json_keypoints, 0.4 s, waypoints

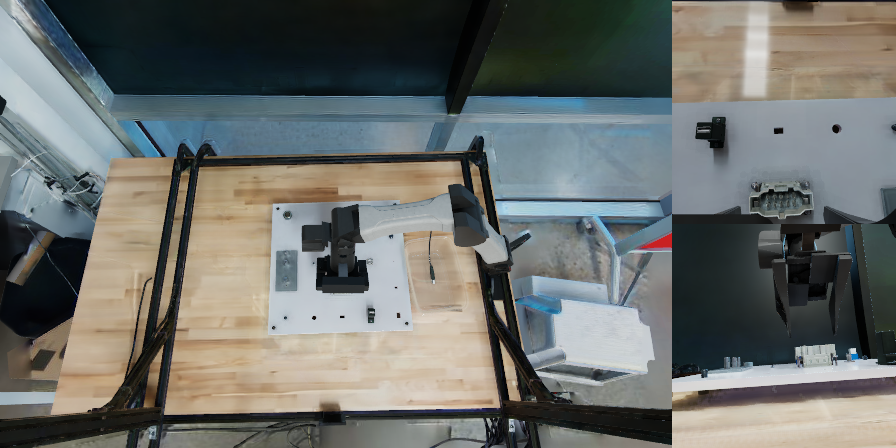R 429 59 91, 3 53 -85, 100 -2 3, 72. Camera 439 317 1078, 0 -39 -92, -100 2 -1
{"arm": {"points": [425.2, -5.3, 192.3, 383.3, 59.6, 89.6, 475.4, 57.6, 92.0]}}

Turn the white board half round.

{"arm": {"points": [427.0, 1.3, 179.3, 380.3, 66.2, 78.5, 473.0, 66.8, 78.6]}}
